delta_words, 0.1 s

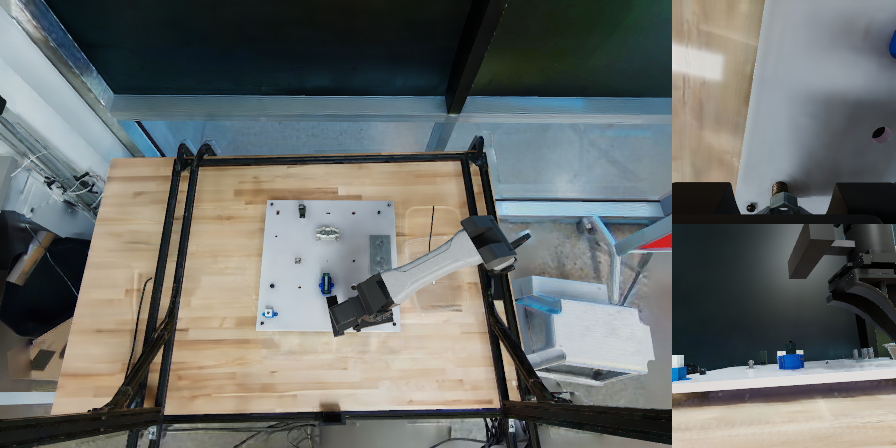R 119 1017 184, 1 100 2, -21 -2 98, 20. Camera 1078, -1 92 39, 100 1 0

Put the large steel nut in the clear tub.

R left 4 up 4 near 4 tipnear 1 ccw 1 tipleft 1 close 20
